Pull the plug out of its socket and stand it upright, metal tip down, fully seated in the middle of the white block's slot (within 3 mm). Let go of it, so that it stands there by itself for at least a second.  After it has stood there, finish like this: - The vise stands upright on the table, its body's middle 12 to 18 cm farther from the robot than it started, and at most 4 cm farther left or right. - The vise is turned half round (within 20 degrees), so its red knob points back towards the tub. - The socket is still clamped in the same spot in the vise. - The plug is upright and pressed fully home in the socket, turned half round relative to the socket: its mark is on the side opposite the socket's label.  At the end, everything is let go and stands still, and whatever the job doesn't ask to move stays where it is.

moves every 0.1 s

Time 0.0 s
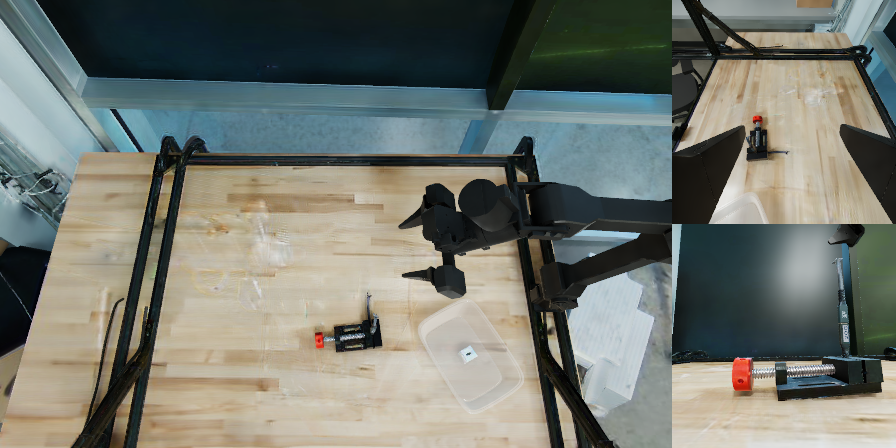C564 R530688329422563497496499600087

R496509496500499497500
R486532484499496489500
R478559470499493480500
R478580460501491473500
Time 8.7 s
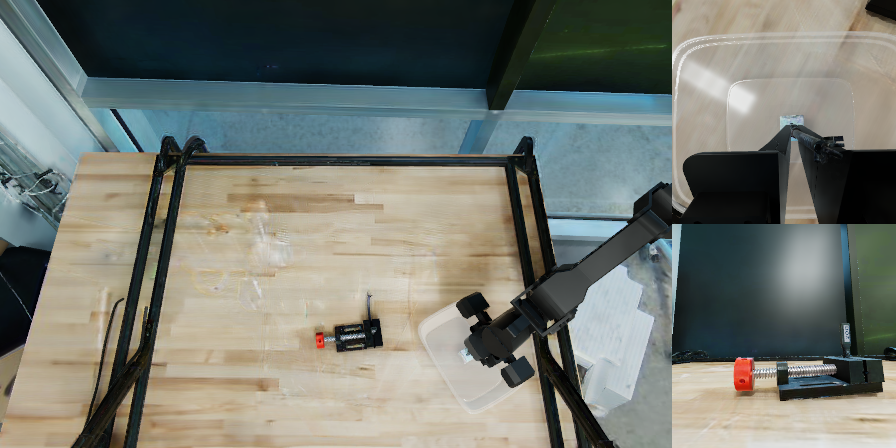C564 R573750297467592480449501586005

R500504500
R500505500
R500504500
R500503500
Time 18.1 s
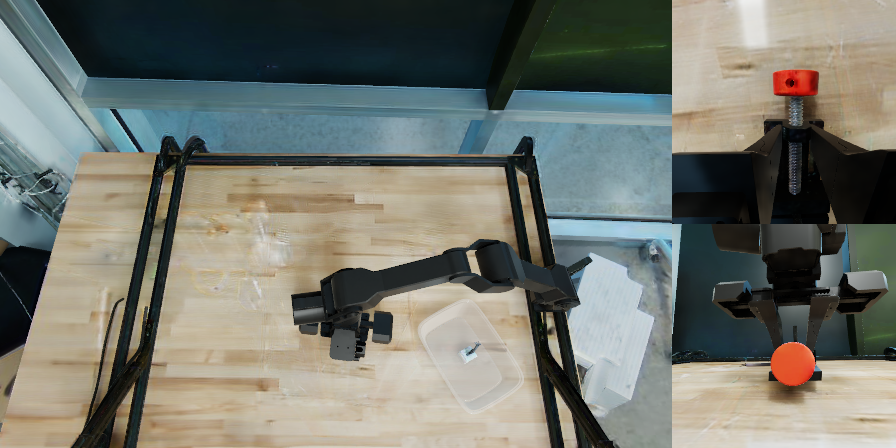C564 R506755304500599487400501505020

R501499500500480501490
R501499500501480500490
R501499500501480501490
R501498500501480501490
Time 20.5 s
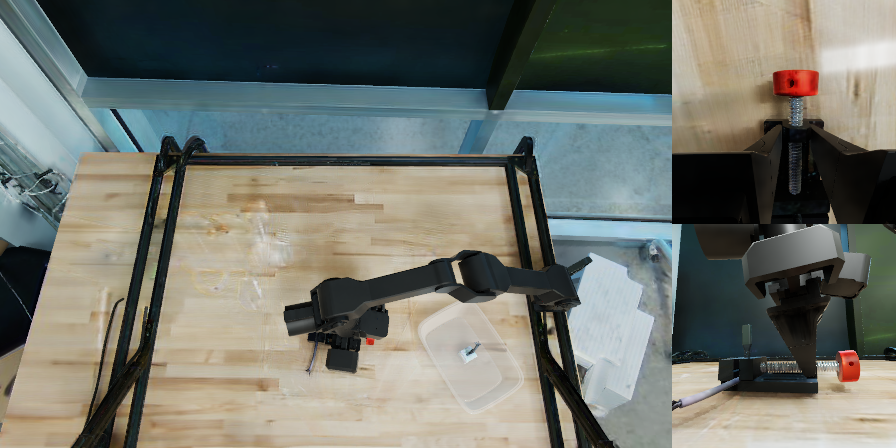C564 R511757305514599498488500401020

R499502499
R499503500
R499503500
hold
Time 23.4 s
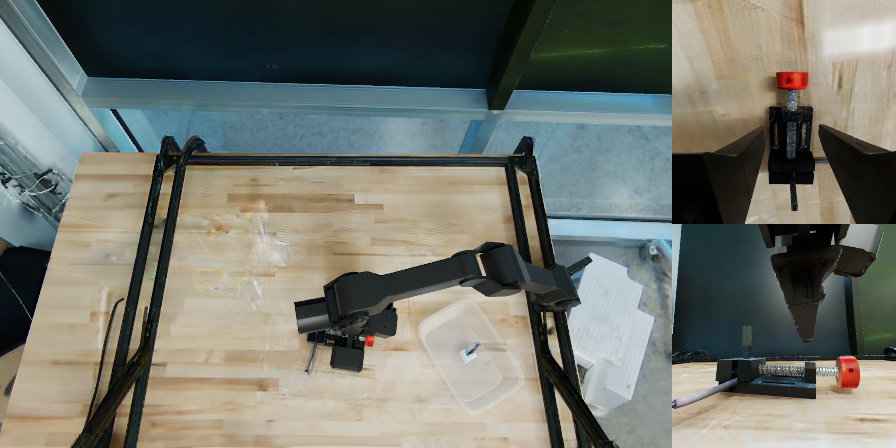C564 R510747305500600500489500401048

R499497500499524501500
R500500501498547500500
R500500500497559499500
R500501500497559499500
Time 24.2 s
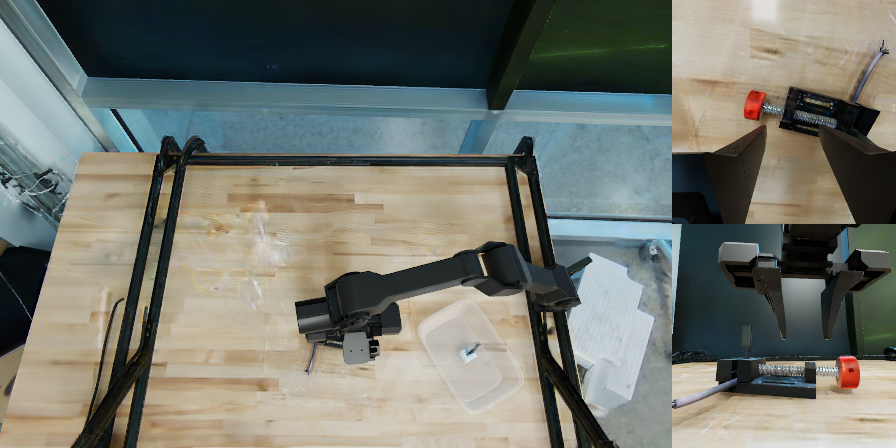C564 R509747306500600500400500498048

R499499500497559500500
R500500499498558499500
R500501500497558499500
R499500501497559500500
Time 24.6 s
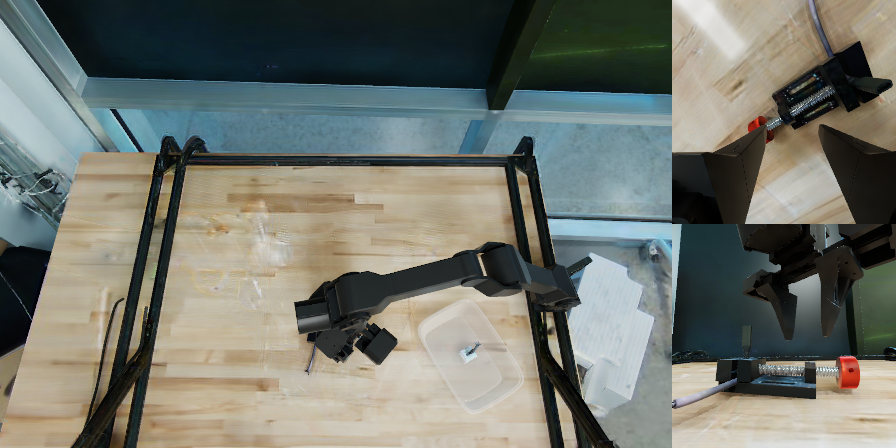C564 R509747307500600499430501571048

R501501500498535499500
R500500500500512500500
hold
hold
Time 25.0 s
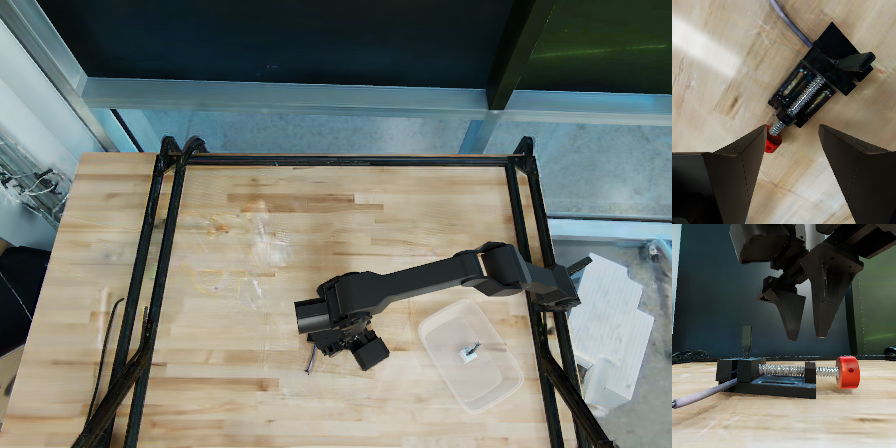C564 R509747307500600499446501584048

hold
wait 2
R502499499
R506494496
R511486493499500502500
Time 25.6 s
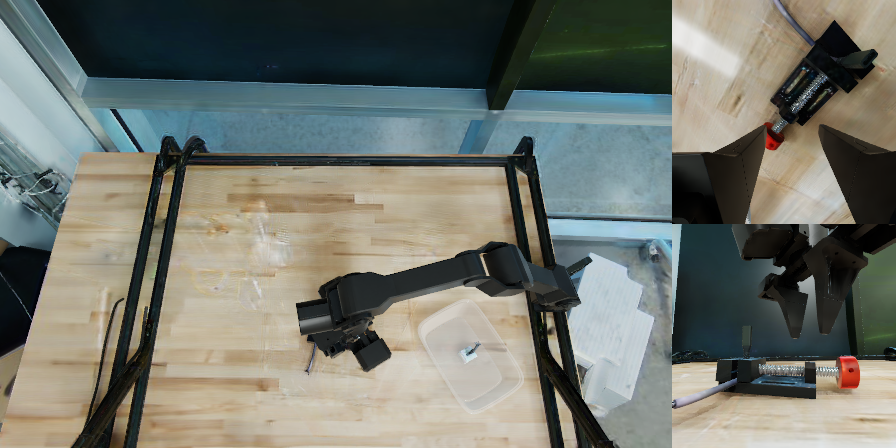C564 R511745306500600499446501584048

R517480489499500504500
R524476487499501505500
R530474486499501505500
R536472486498501506500
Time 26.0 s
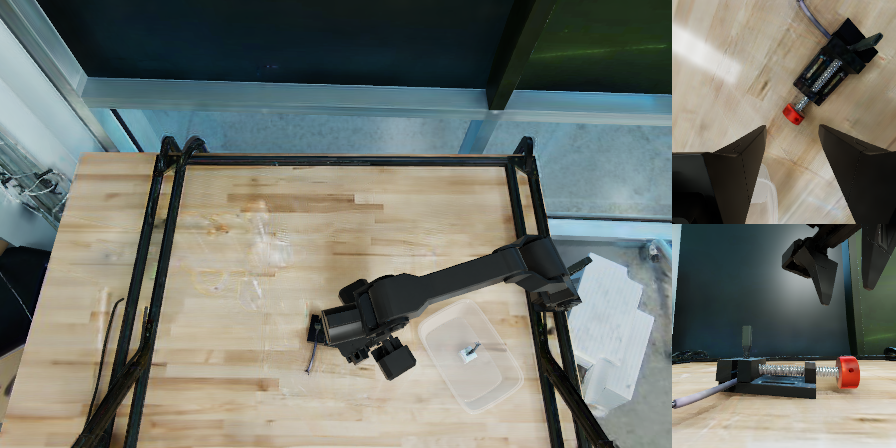C564 R521735301493600498447498585048

R541473486497500507500
R546476488497500507500
R549480490497500507500
R551484493496501507500
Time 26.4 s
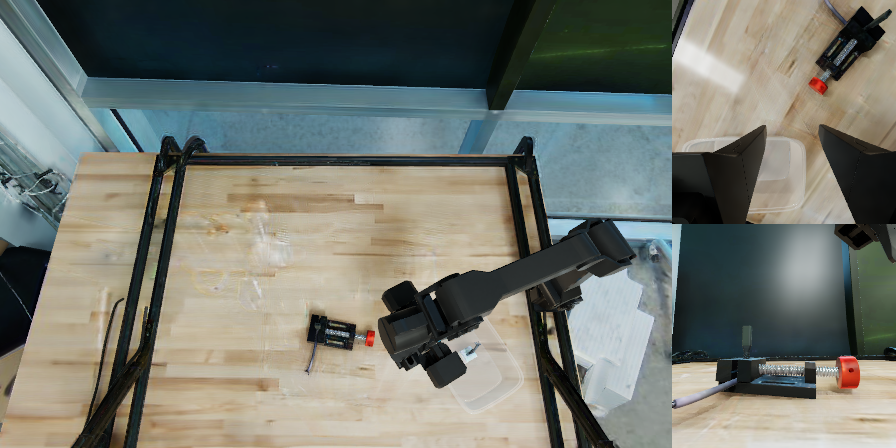C564 R539725297483598494448496585048

R551490496495501507500
R551496500495501506500
R547500502495500506500
R544506503495500505500
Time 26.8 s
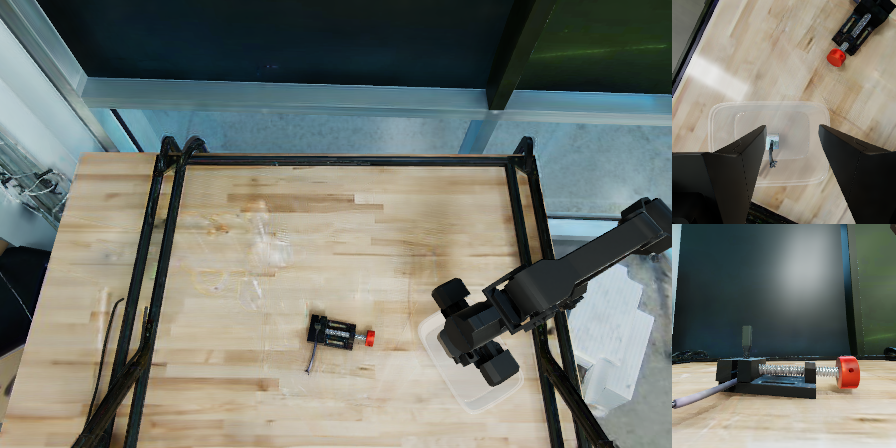C564 R559723297475596488449497586048

R539509504495500505500
R533511505495501505500
R527511505496500504500
R522511504497500503500
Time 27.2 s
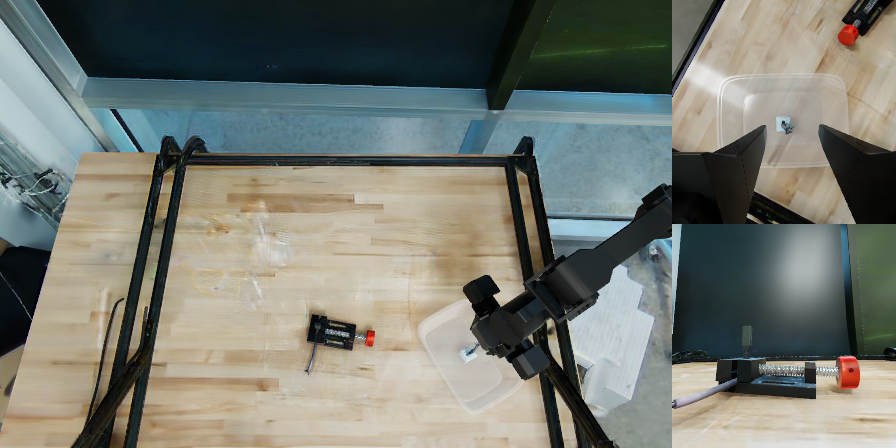C564 R572727299469593482449499586048

R515509503497500502500
R508505502
R503502501
hold
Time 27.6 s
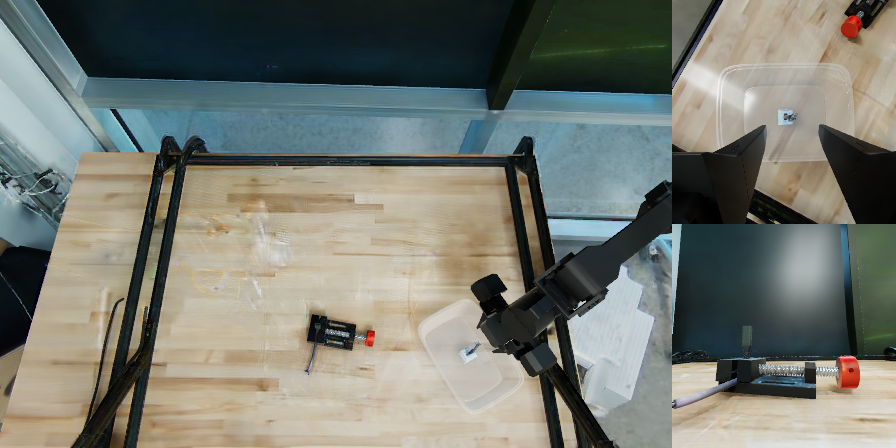C564 R575729300467592481449500586048

hold
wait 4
R499505498
R495520495
R492537494
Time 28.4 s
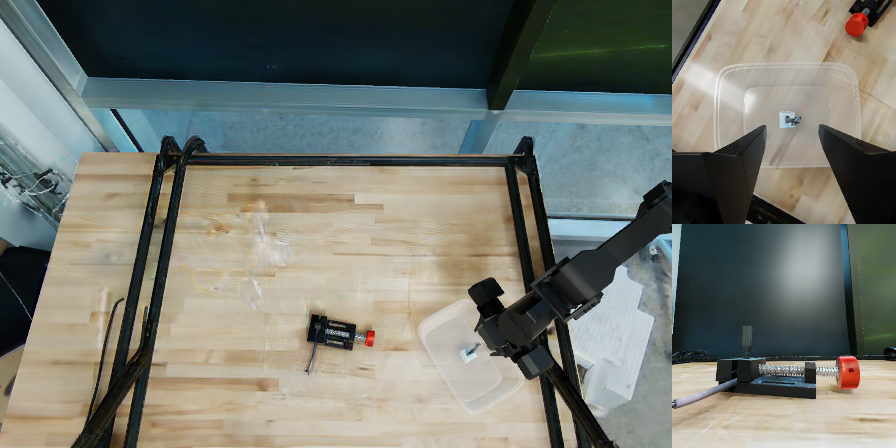C564 R574734299467592480449500586048

R493546495
R496543497
R499530499
R500513501
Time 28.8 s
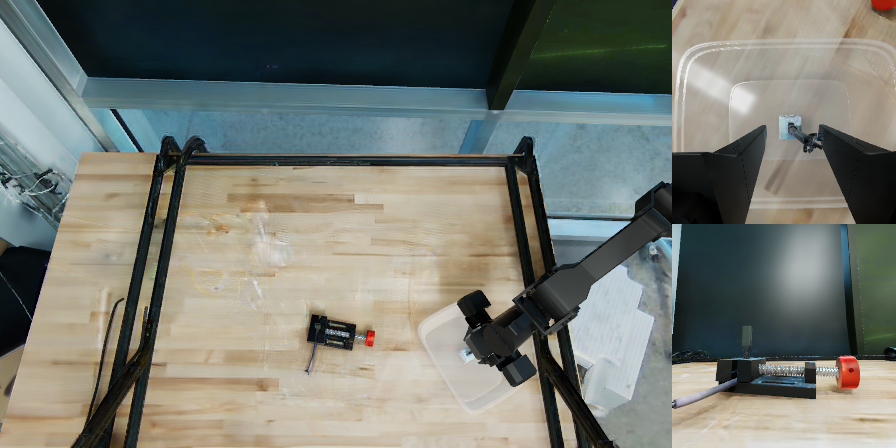C564 R573748298467592480449500586048

R500503501
hold
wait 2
R500503500500500500492
R499505499500500500492
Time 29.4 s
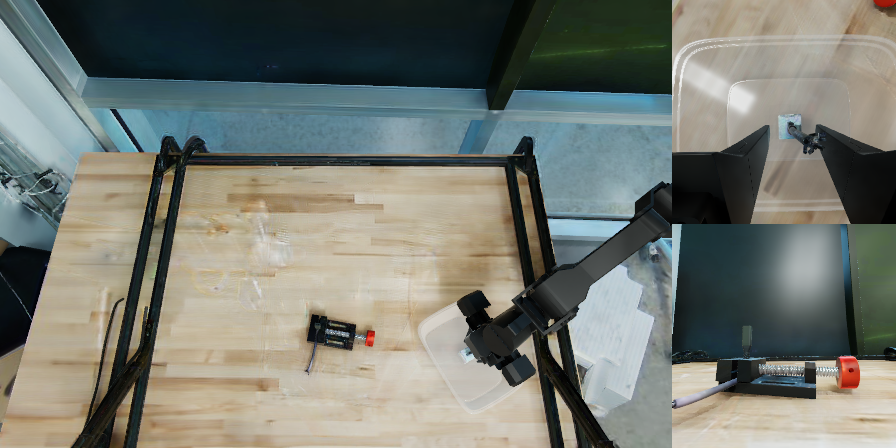C564 R573749298467592480449500586039

R500506499500500500490
R499505499500500500494
R499506500500500500488
R499505499500500500495
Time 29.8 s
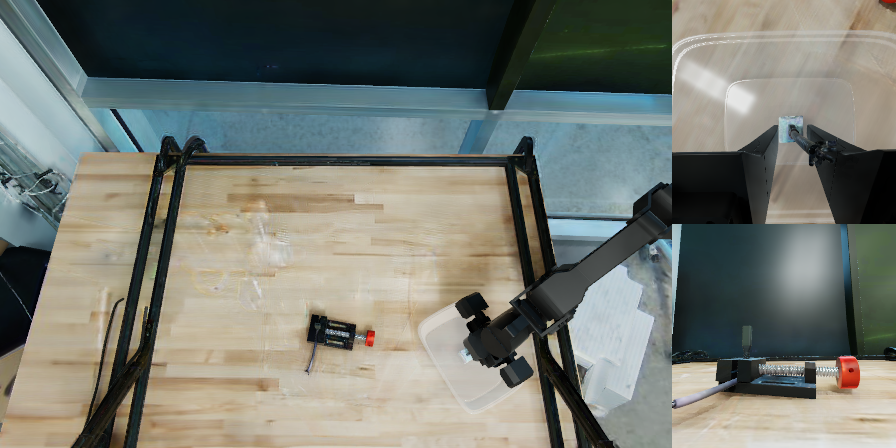C564 R572751297467592480449500586022

R500503500500500500475
R500501500500500500482
R501501500500500500489
hold
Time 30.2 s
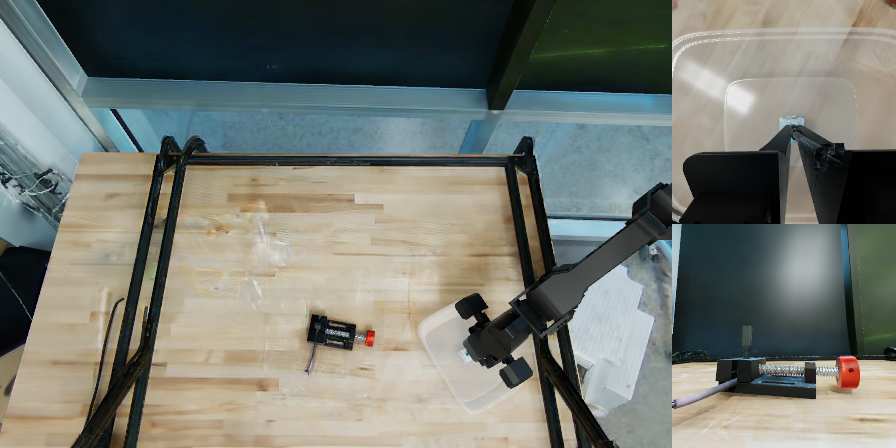C564 R572751297467592480449501586005

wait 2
R500497500
R500493500
R499488500
R500486500
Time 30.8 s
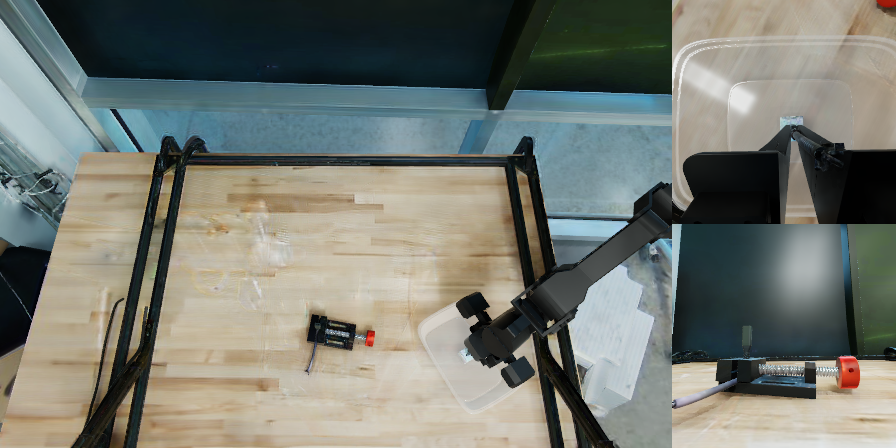C564 R572748297467592480449501586005

R500484500
R500485500
R500492500
R500497500
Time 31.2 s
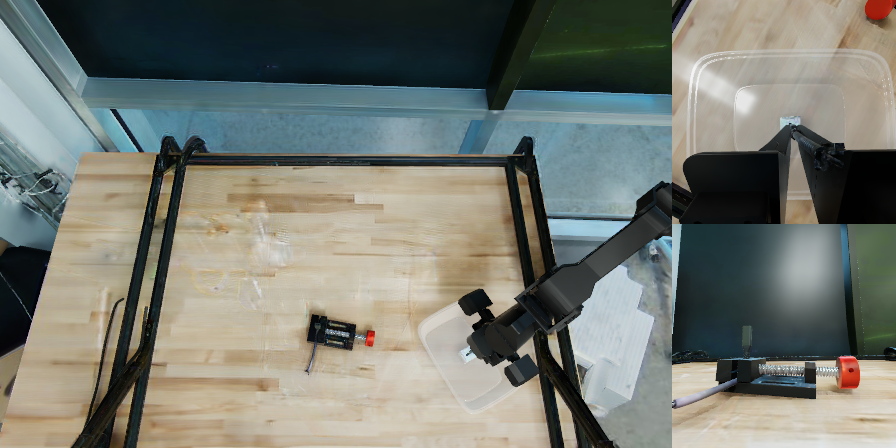C564 R572744297467592480449501586005

hold
hold
R498498499
R491493498500502500496
R482488497500505500496
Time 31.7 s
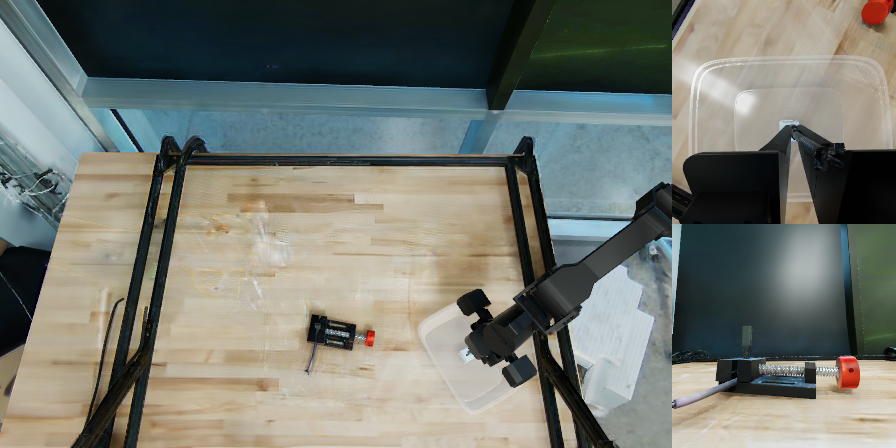C564 R570742297466592480451501587005

R473483496500507500496
R465480496500509500496
R457478497500510500496
R451478498500511500496
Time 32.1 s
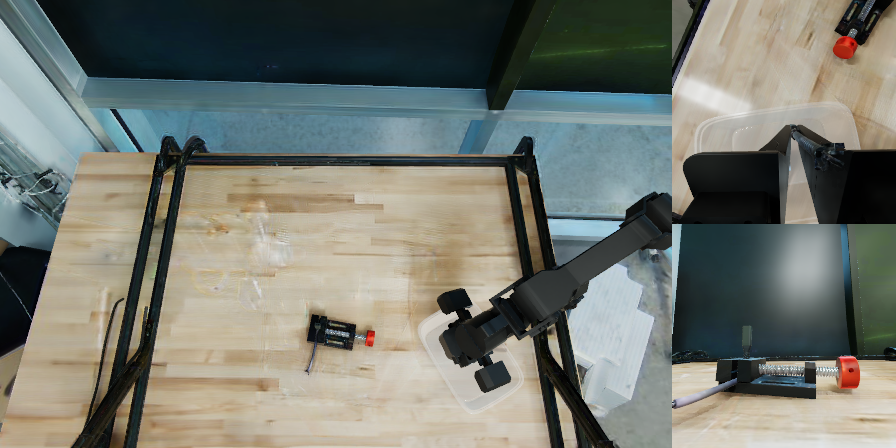C564 R555735295464592485462501592005

R445480500500512500496
R440483503500513500496
R438488507500514500496
R437491511500514500496
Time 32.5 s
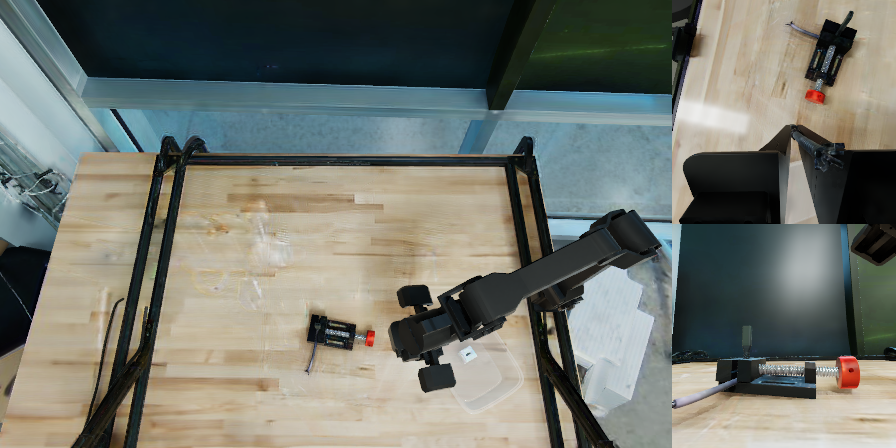C564 R531729296462592491479501598005

R438496515500513500496
R441500518500513501496
R446505519500512500496
R452506520500511500496
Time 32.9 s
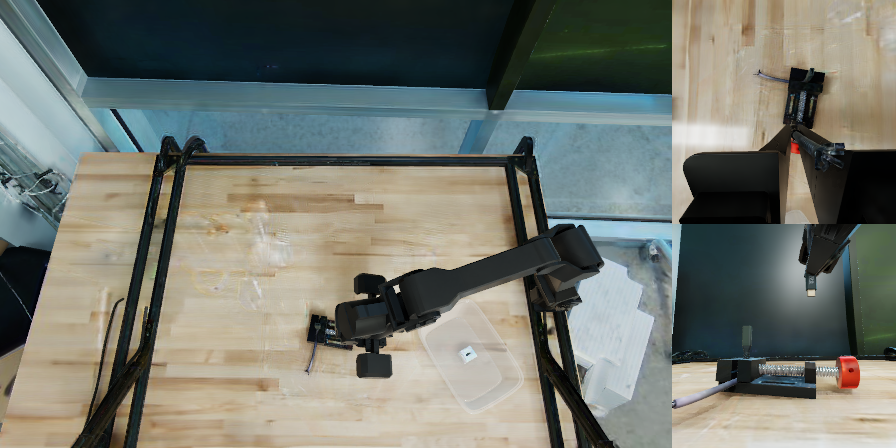C564 R508730303461592498496501600005

R460508520500509500496
R468508518500508500496
R477507514500506500496
R487504508500503500496
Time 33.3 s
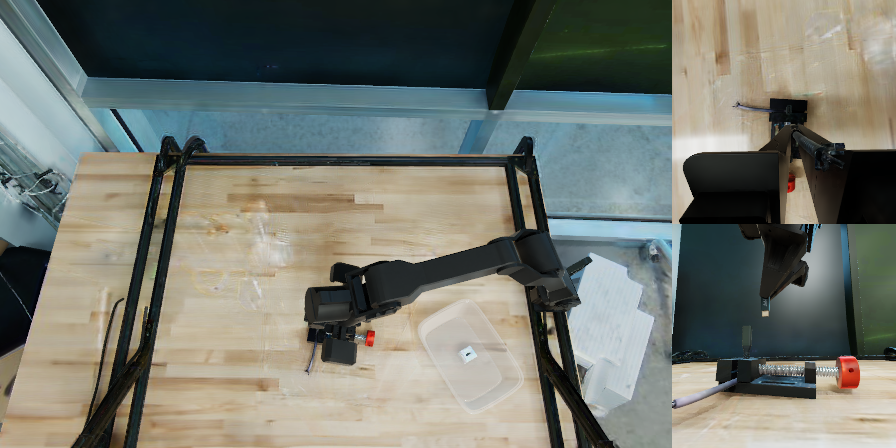C564 R497734309461592502506501600005

R495502503
hold
hold
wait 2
R498501500
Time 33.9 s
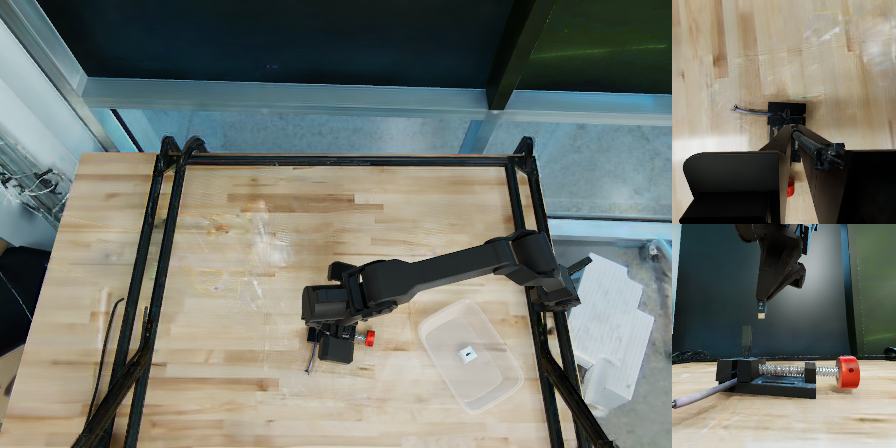C564 R496734309461592502506501600005

R496501500
R495501500
R496501499
R496501499
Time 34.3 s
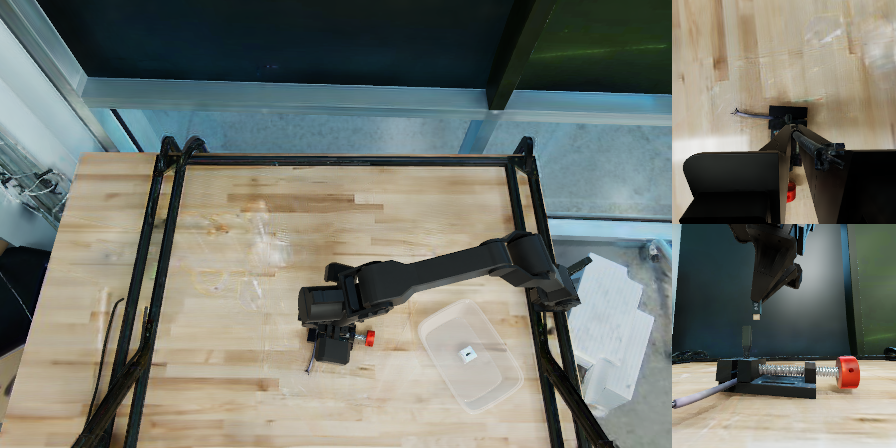C564 R494734309461592502506501600005

R495502499
R495501500
R496502500
R496502499
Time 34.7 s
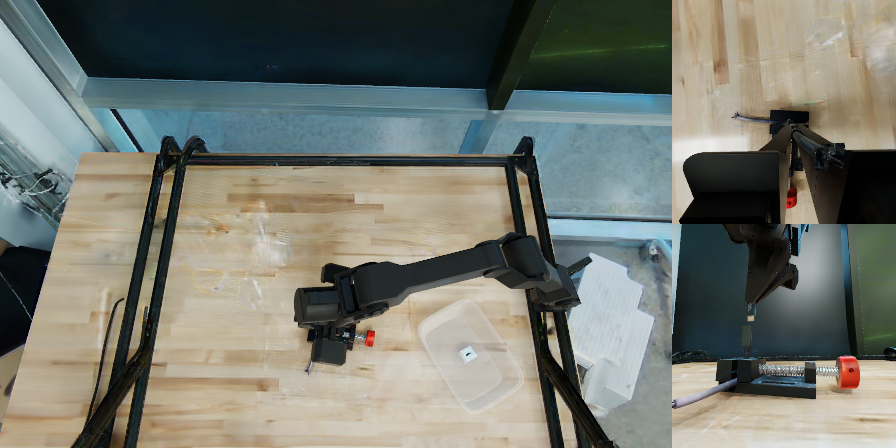C564 R492735309461592502506501600005

R496501500
R498501500
hold
hold
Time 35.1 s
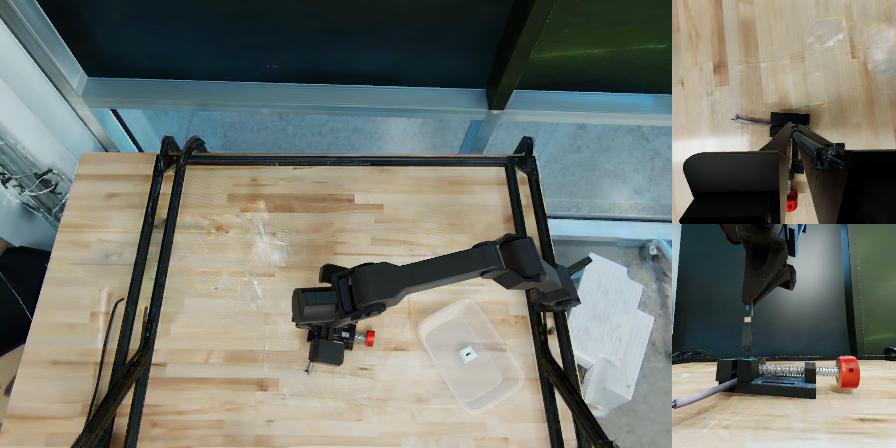C564 R492735309461592502506500600005

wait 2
R501501500
R500503500
R500503500
R499503500
R500505501
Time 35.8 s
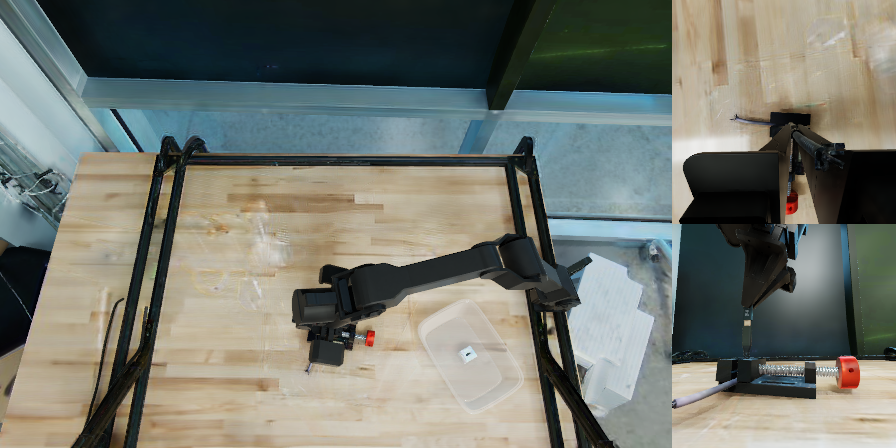C564 R492736309461592502506500600005

R500504501
R500504500
R500505501
R500506501
